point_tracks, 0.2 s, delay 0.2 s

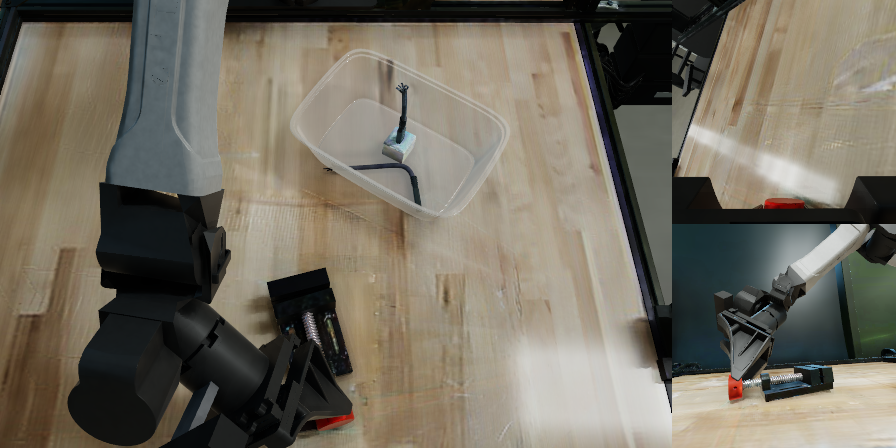R -7 166 541, 66 69 30, -73 50 46, 31. Camera 584, 0 -45 -89
0: (232.5, 323.3, 0.505)
1: (349.1, 398.3, 0.529)
2: (307.3, 419.0, 0.553)

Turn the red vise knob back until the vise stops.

0: (242.4, 316.0, 0.498)
1: (342.2, 403.5, 0.532)
2: (307.0, 418.8, 0.545)
